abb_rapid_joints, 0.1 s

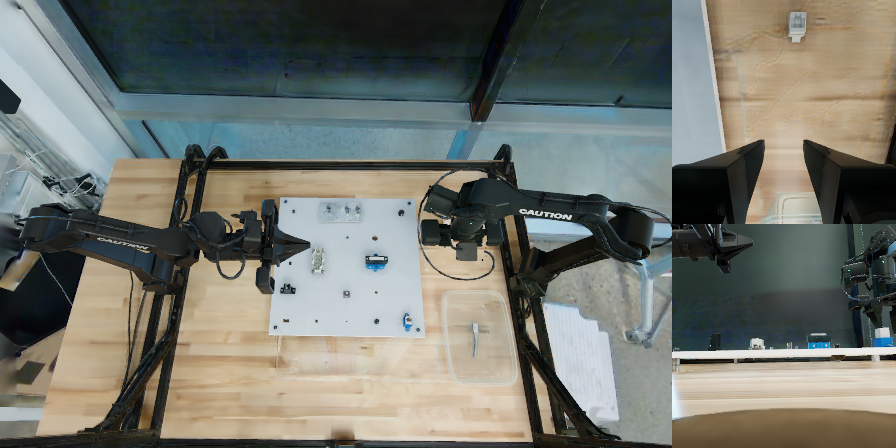R joints -25 77 50 -63 0 -115, 187 -88 86, 0 0 -100, -100 0 0, 34. Camera 474 304 1031, 1 -43 -91, -100 -1 0
MoveAbsJ [-25.0,76.5,49.9,-63.1,-0.3,-115.1], vmax, fine, tool0;
g_MoveTo 34.4;

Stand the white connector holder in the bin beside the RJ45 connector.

MoveAbsJ [-33.5,79.9,51.4,-61.1,0.2,-123.7], vmax, fine, tool0;
g_MoveTo 35.3;
